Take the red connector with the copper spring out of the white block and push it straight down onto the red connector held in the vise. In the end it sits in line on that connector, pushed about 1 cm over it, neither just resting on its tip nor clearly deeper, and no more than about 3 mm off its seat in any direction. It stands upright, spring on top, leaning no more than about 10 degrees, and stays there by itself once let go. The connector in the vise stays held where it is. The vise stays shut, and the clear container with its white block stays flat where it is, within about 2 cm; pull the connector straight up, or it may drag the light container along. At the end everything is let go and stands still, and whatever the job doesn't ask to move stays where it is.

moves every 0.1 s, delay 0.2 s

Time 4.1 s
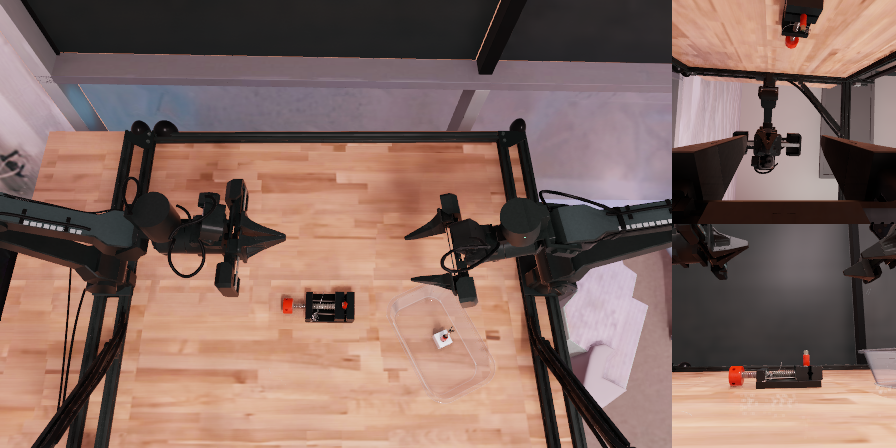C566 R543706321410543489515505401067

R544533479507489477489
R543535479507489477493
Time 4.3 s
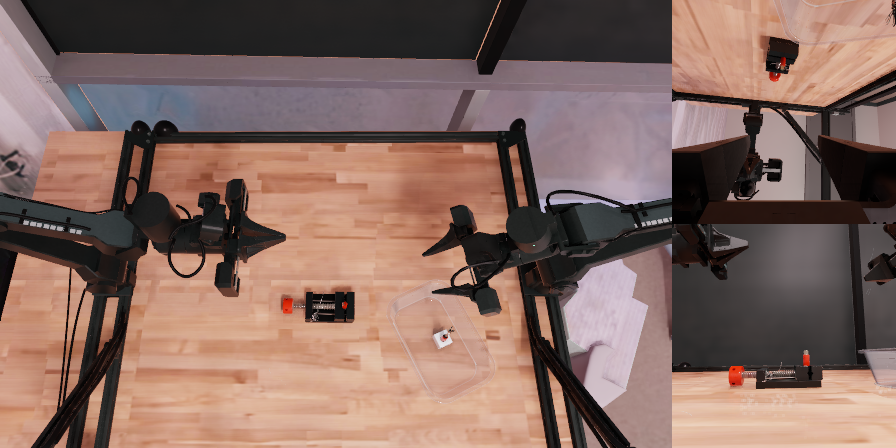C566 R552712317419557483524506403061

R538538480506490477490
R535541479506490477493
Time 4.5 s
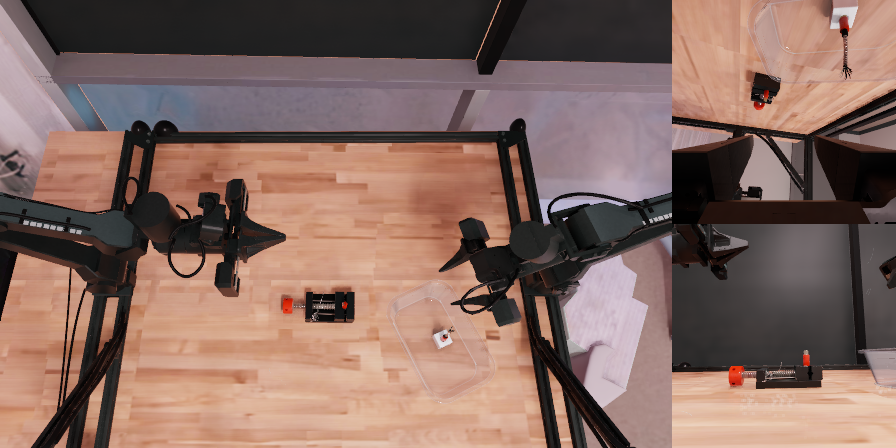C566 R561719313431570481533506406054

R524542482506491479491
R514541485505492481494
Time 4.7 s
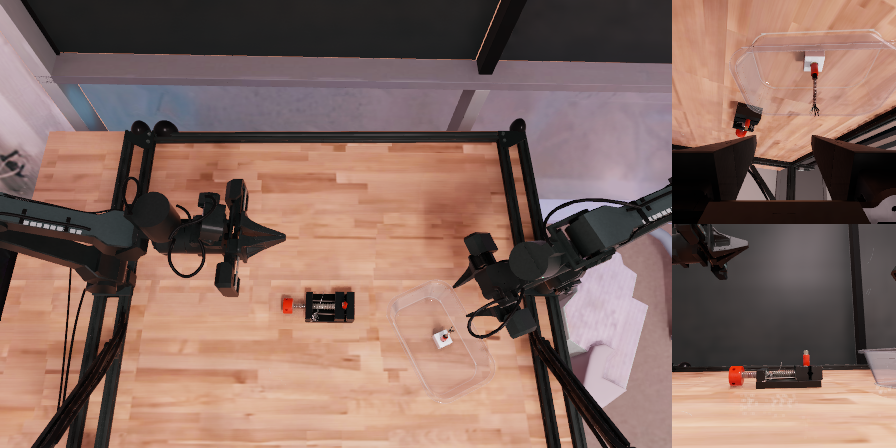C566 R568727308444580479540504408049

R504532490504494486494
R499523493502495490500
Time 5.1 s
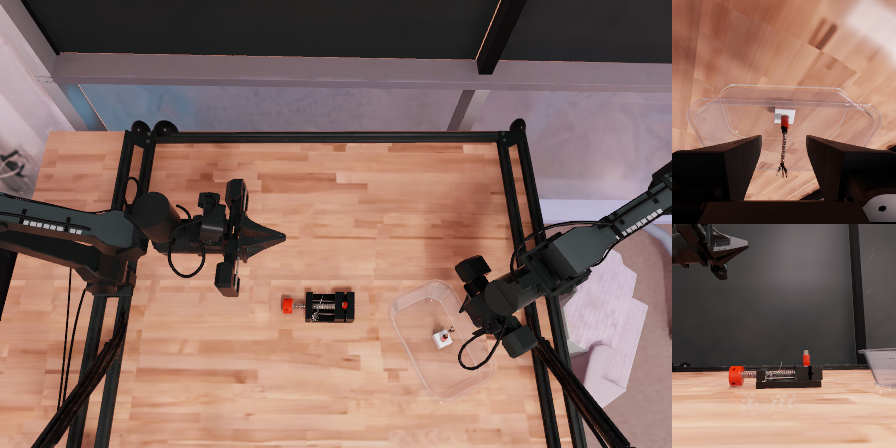C566 R571739304464591481548500412041

hold
hold
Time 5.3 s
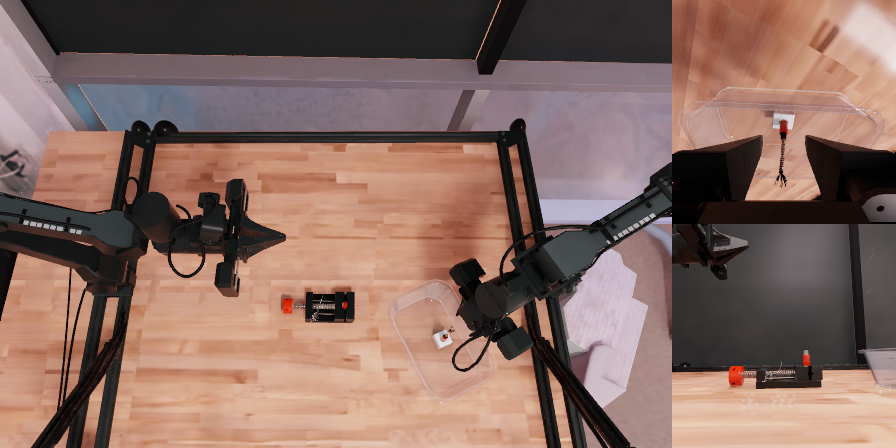C566 R570740304465592480549500413040

hold
R495504498500501500494
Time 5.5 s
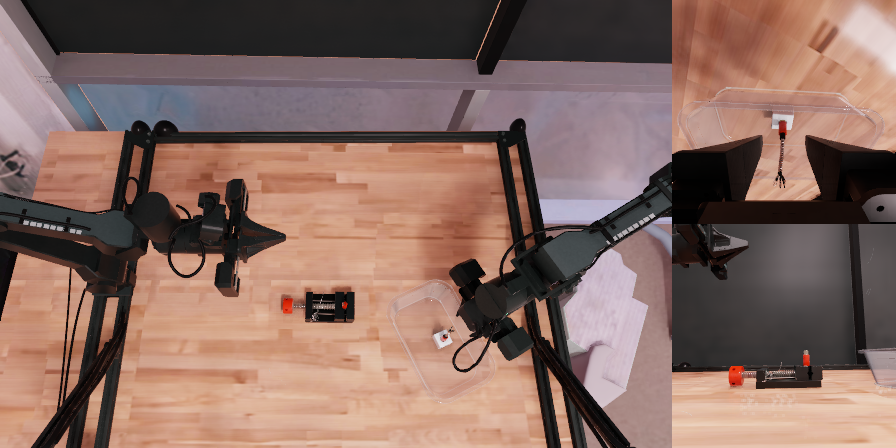C566 R571740304466592480549499413040

R490508497500501500494
R486514494500501500489
R486519493500500500492
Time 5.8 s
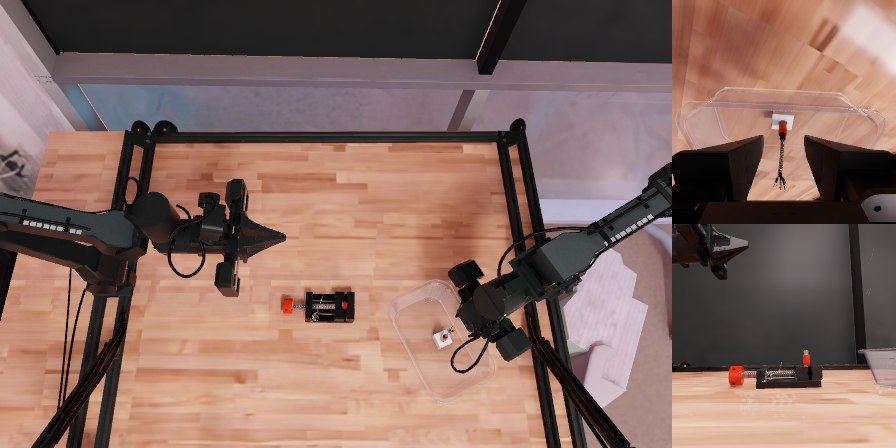C566 R569742303465592480548499412035

R488519494501500500493
R491517495
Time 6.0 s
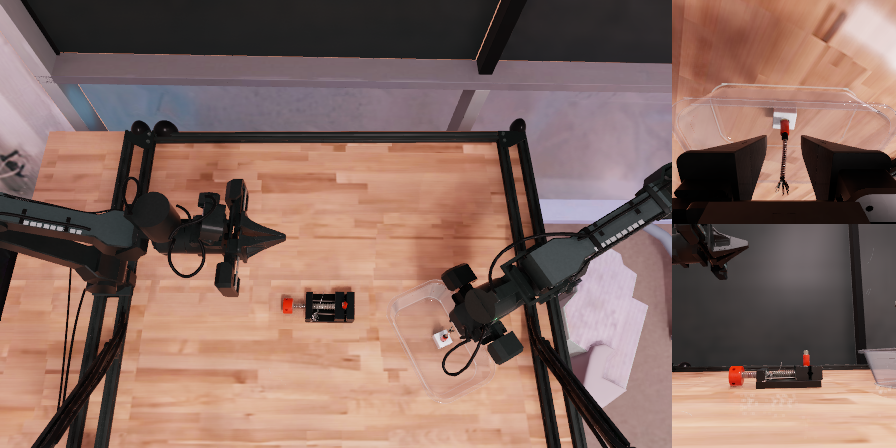C566 R566745301465592480548499412028

R494513496
R495510497
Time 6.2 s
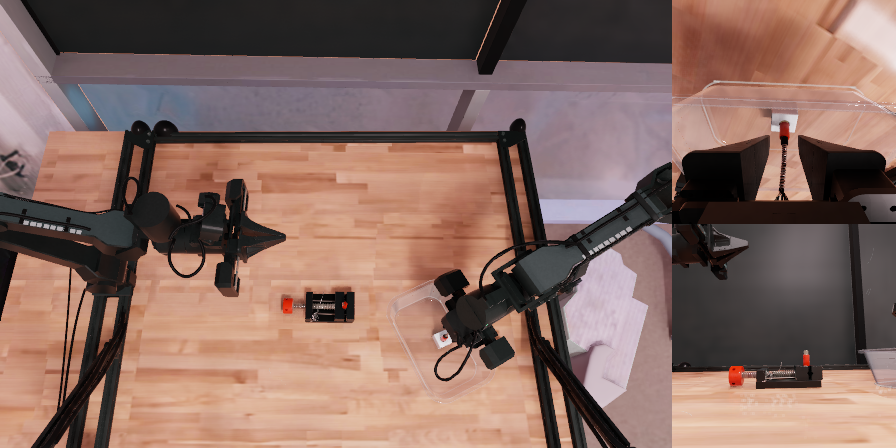C566 R564749301465592481548500412025

R497507498
R499505500
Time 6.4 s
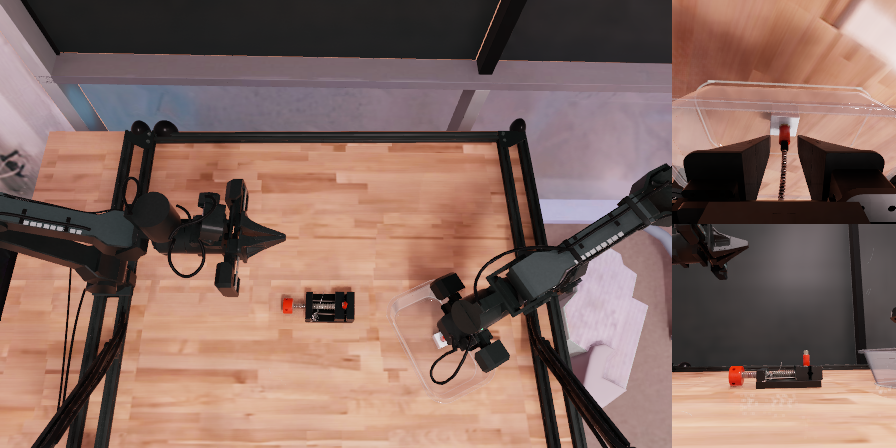C566 R563751300465592481548500412025

R500503500
hold
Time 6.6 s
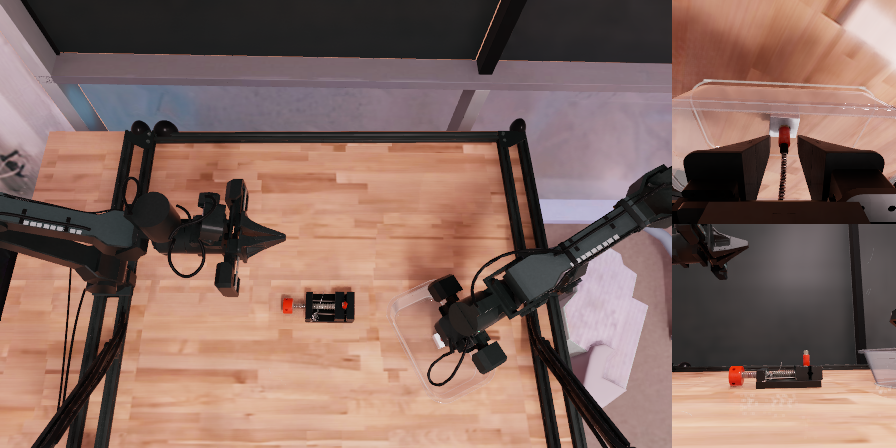C566 R562752300465592481548500412025

hold
hold
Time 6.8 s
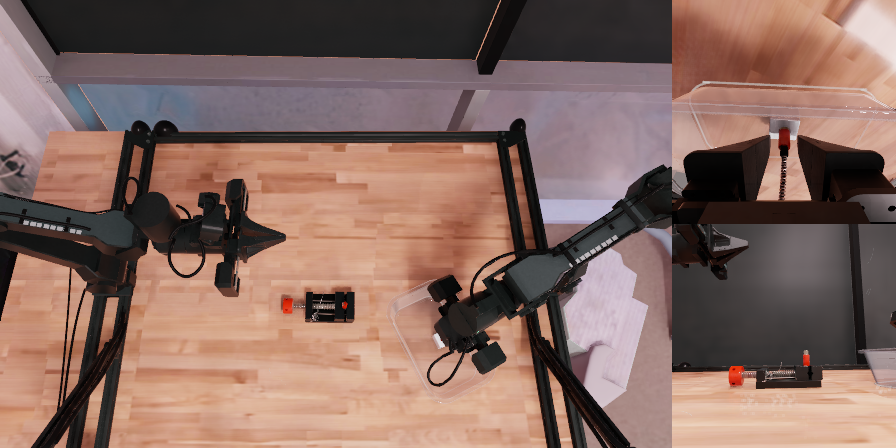C566 R562752300465592481548500412025

R500500501500500500475
R500500501500500500475
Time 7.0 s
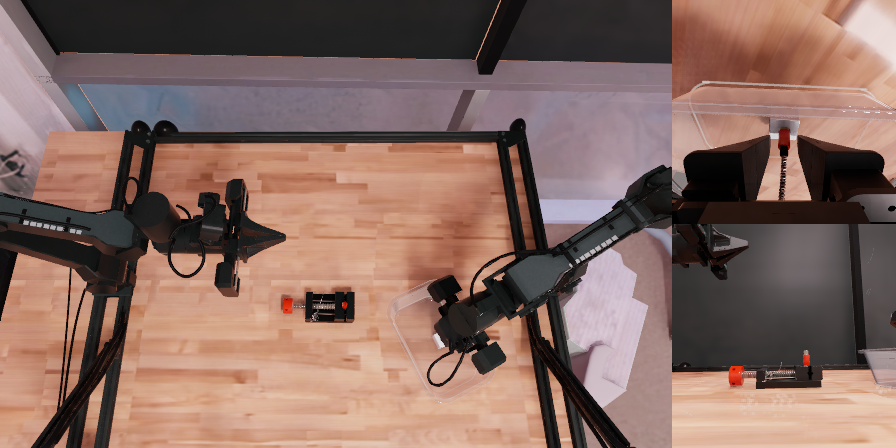C566 R562752300465592481548500412025

R500500500500500500487
R500500500500500500491
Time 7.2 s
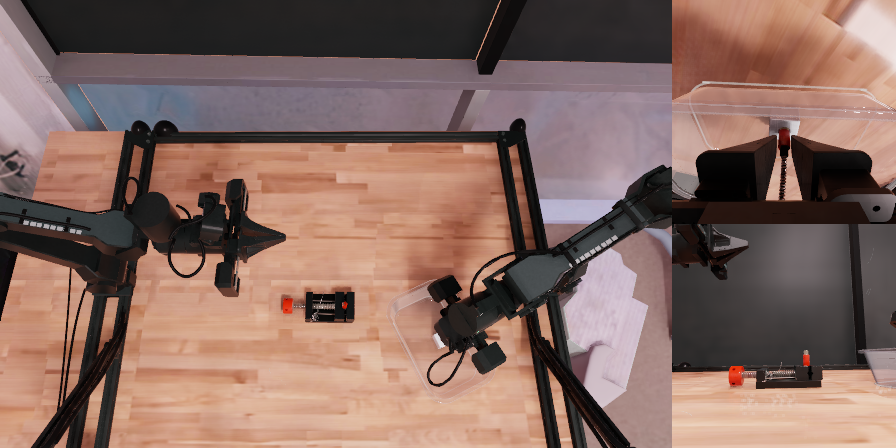C566 R562752300465592481548500412010

R500500500500500500491
R500500500500500500491
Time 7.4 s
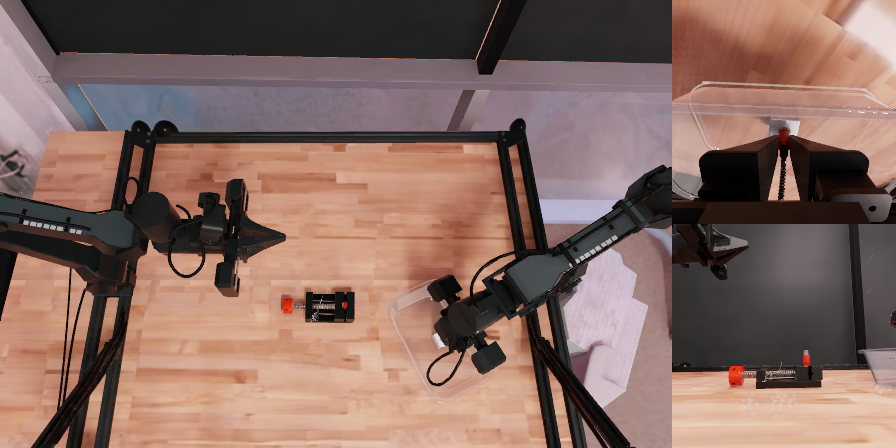C566 R562752300465592481548500412010

R500494500
R500489500
R500480499
R500474500
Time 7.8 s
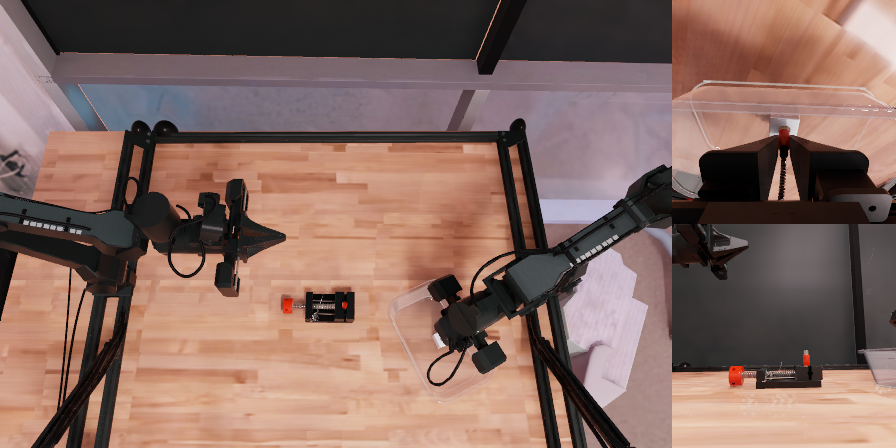C566 R562750300466592481548500412010

R491471502499502500491
R482473506500505500491
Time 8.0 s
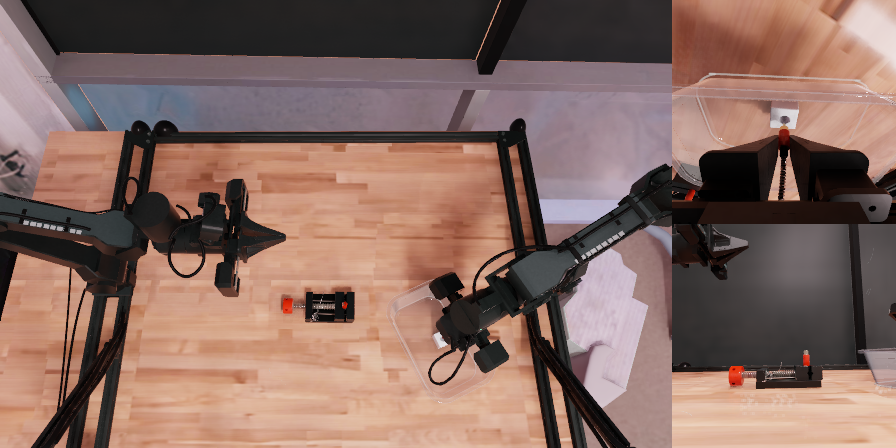C566 R562745300466592481548500412010

R469476510500507501491
R462480512500508501491
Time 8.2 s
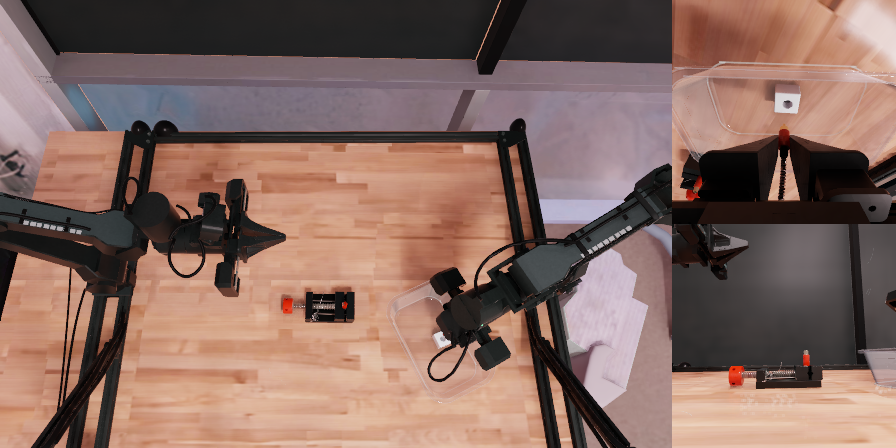C566 R559740301465592482544500410010

R457485513500508500491
R456489513500508500491
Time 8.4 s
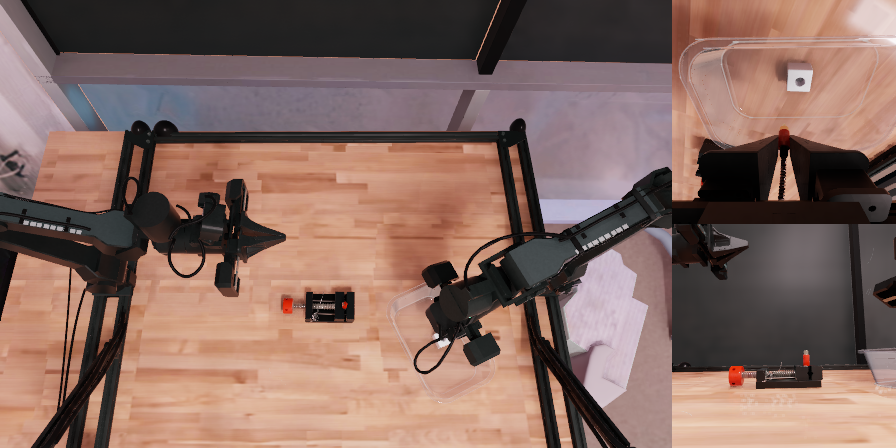C566 R551736303463592484539500408010

R455493514500509500491
R454495514500509501491
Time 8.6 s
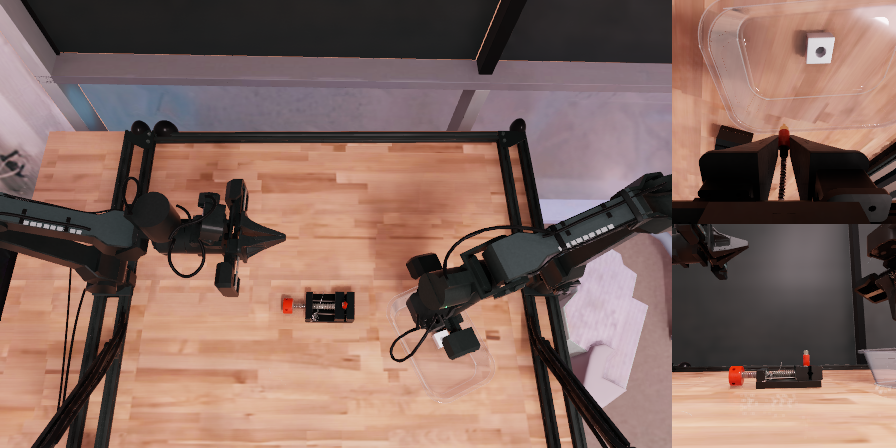C566 R542734306463592487534500406010

R454500513500508500491
R454503514500508500491
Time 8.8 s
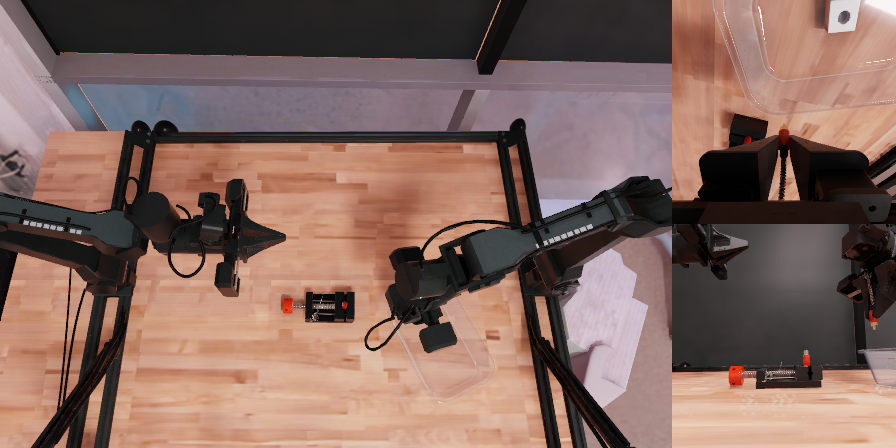C566 R533733308462592489528500404010

R459505513500508500491
R465507511500507500491
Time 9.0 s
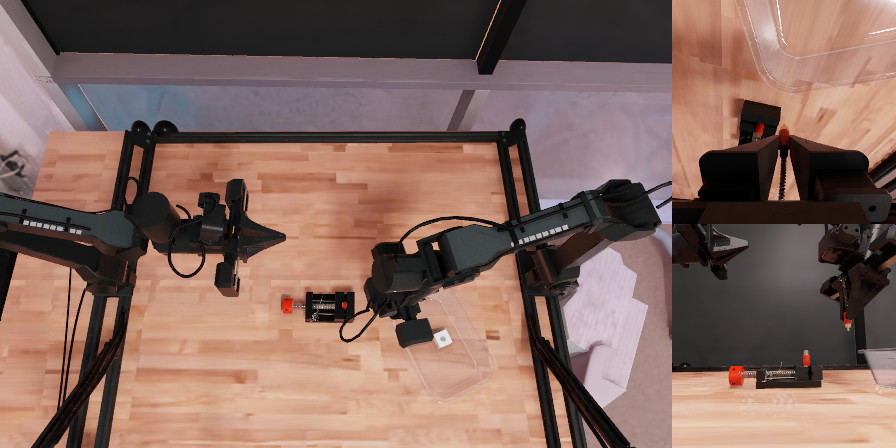C566 R524734311462592491523500403010

R475508508500505501491
R482509505500503501491
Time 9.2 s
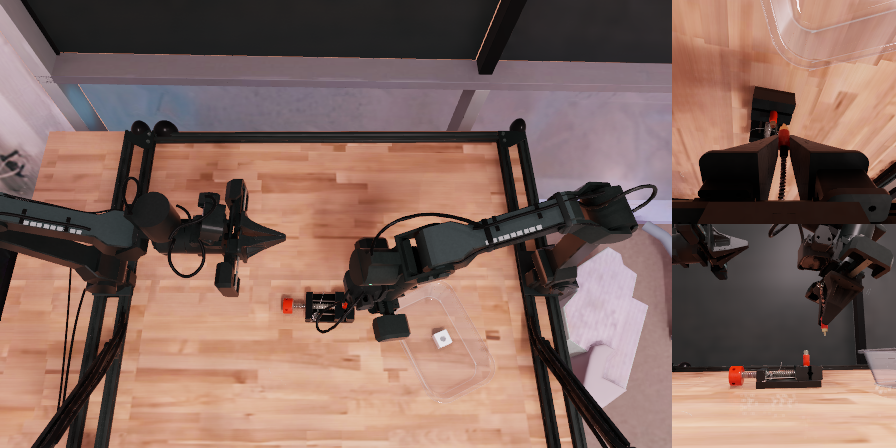C566 R517736313461592493518500402010

R491505502
R497501501
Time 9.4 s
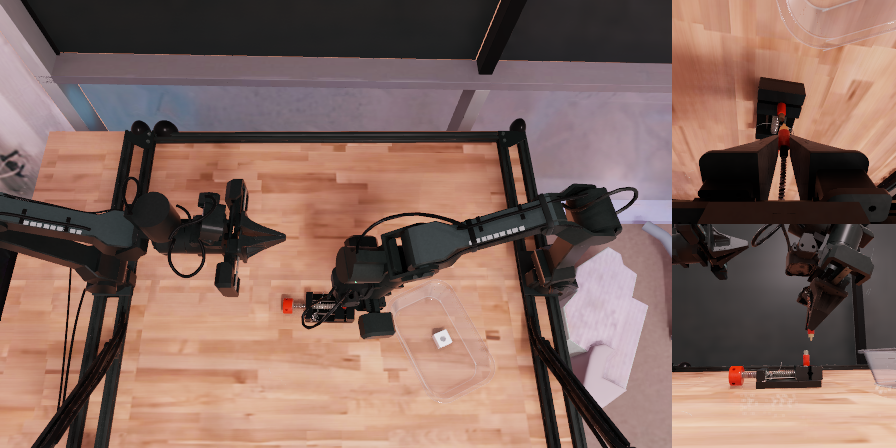C566 R513738314461592494515500401010

hold
hold
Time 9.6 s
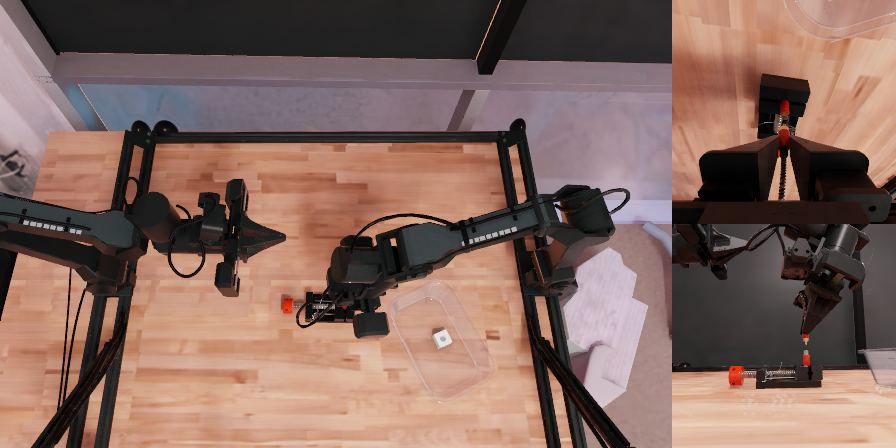C566 R512738315461592494515500401010

R500502500
R500504500
R501505500
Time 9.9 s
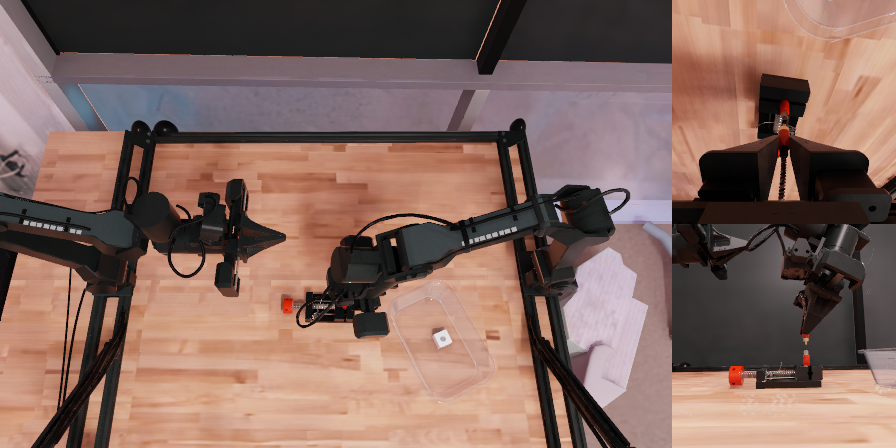C566 R512738315461592494515500401010

R500504499
R500504499
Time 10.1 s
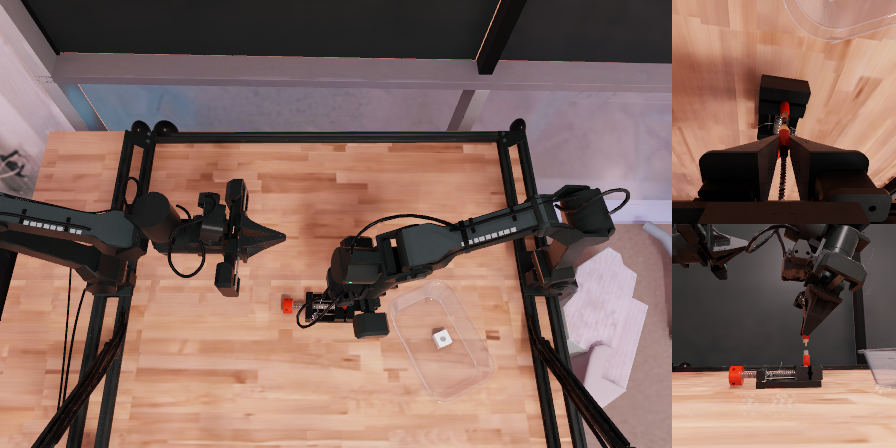C566 R513739315460592494515500401010

R500504500
R501504501
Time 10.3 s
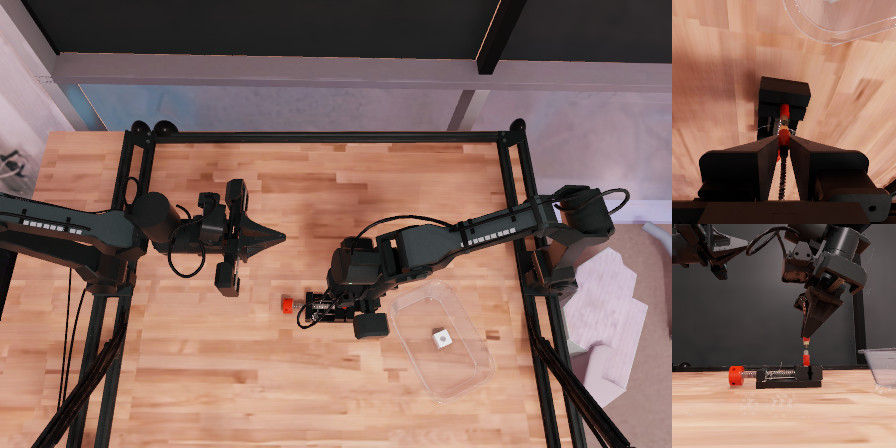C566 R513740314460592494515500401010

R500505500
R500505500
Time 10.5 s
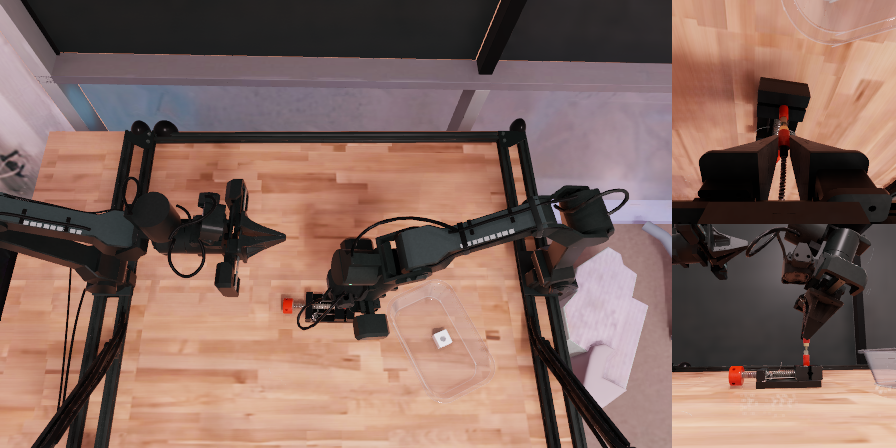C566 R513741315460592494515500401010

R500506500
R500507500
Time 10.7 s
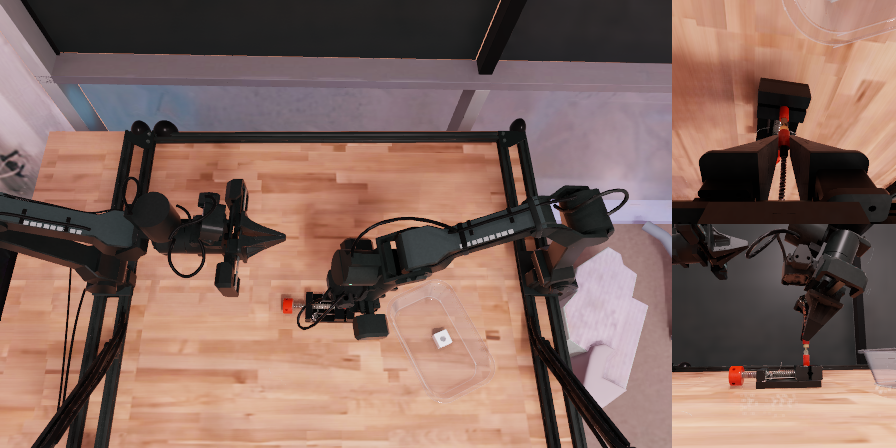C566 R512741314460591494515500401010

R500506500
R501505500
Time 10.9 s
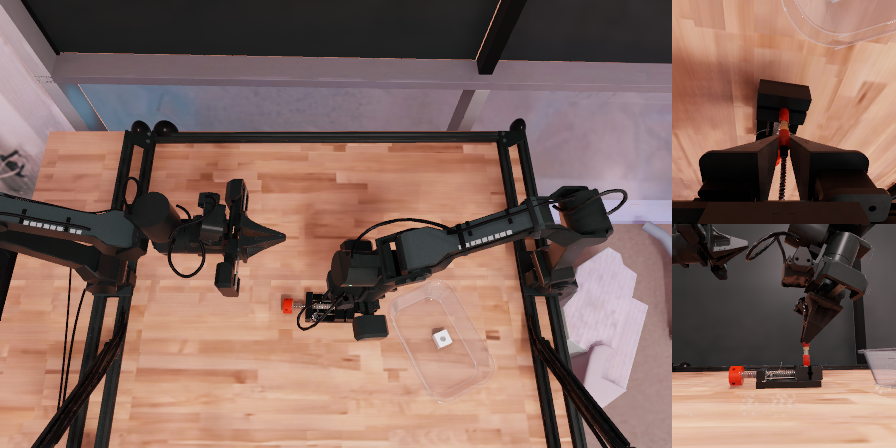C566 R512742314460591494515500401010

R501506500
R501506500
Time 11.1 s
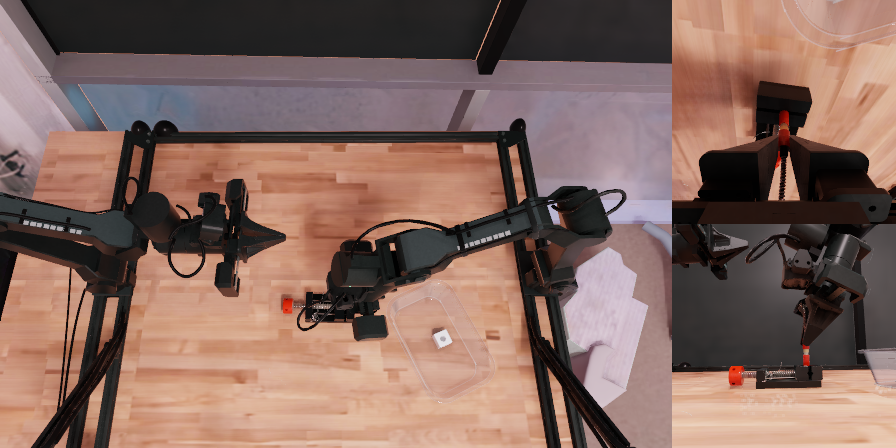C566 R512743314460591494515500401010

R501505500
R501504500
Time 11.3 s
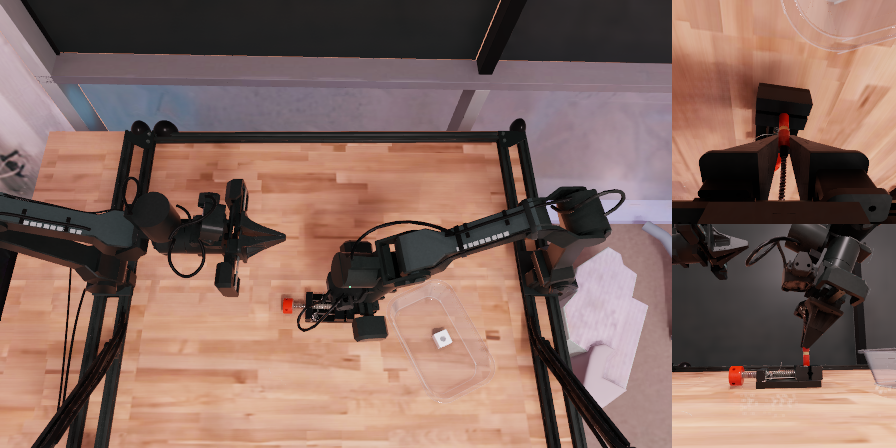C566 R512744314460591494515500401010

R500500500
hold
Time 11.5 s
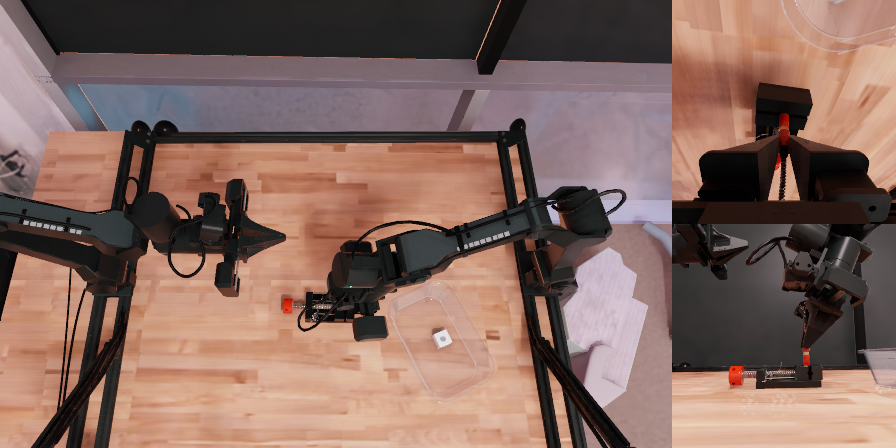C566 R512744314459591494515500401010

hold
hold
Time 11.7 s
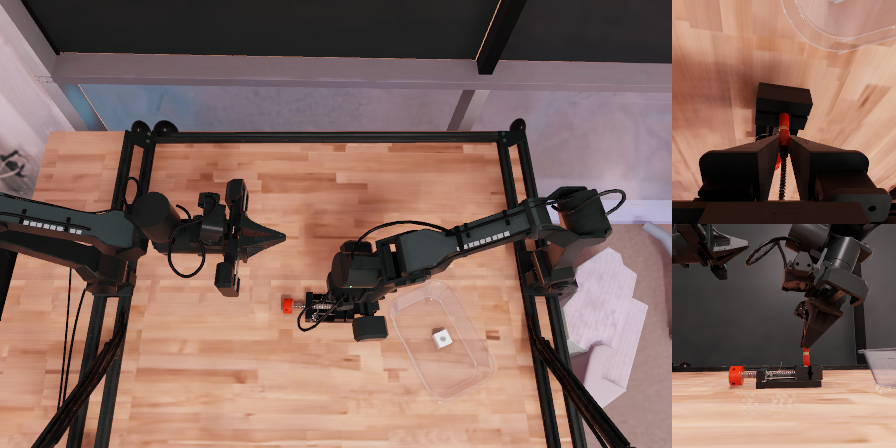C566 R512744314460591494515500401010

hold
R500501500500500501523
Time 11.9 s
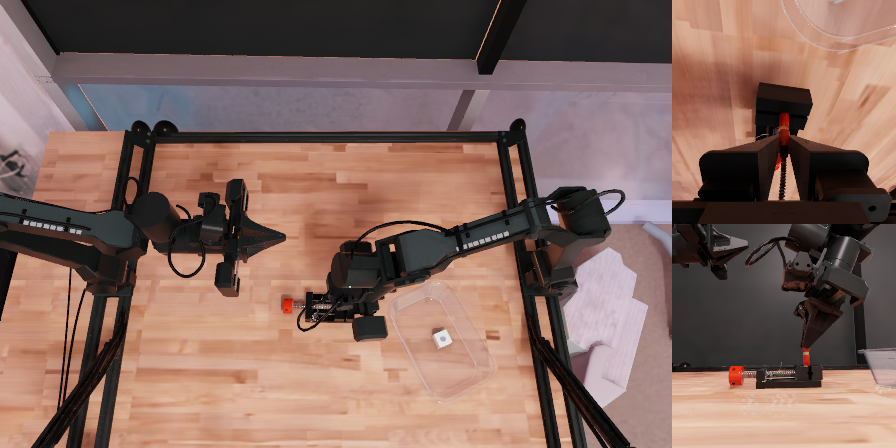C566 R512744314460591494515500401010

R500501500500500501523
R500501500500500500518
hold
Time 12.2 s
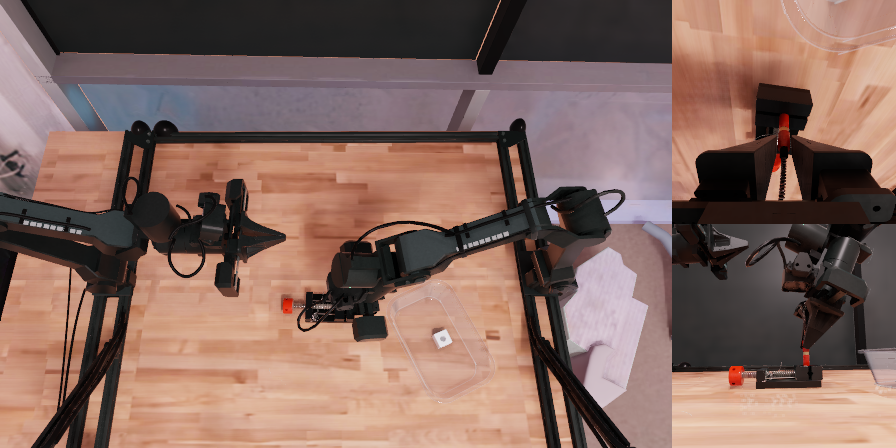C566 R512745314460591494515500401029

hold
hold
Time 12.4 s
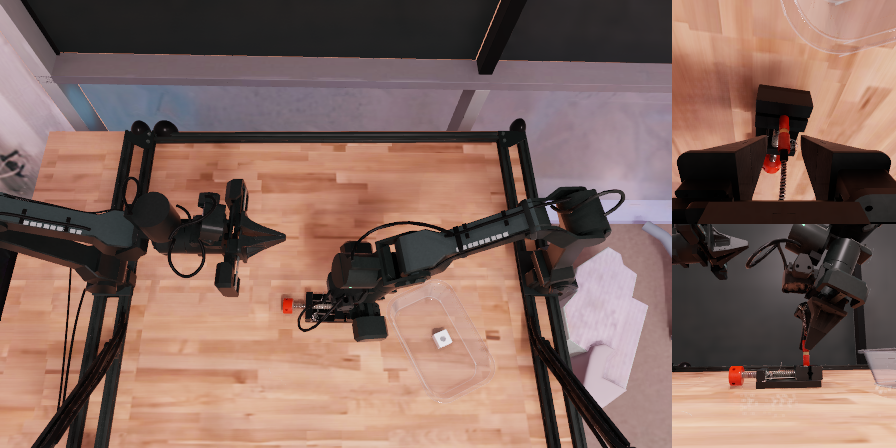C566 R512745314460591494515500401032

hold
R505493501500500500508
R509485501500500500508
R519474503500500500505
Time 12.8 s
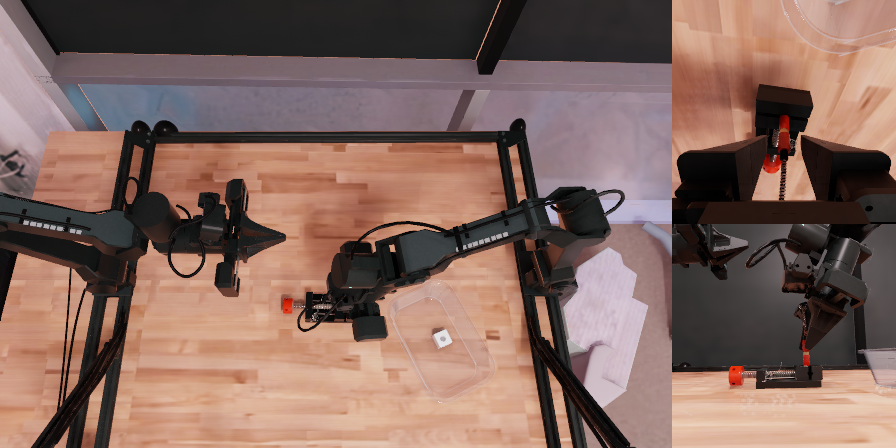C566 R513744315460591494515500401035

R526467504
R529466504
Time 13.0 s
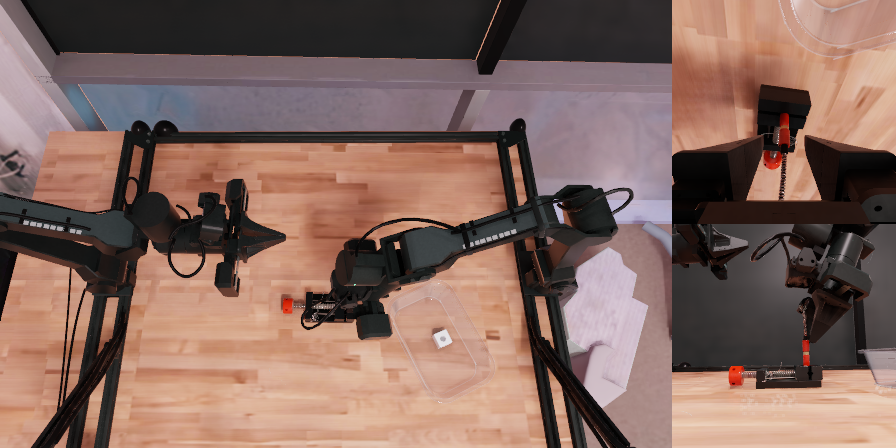C566 R516739315460591494515500401039

R530469504
R518482502
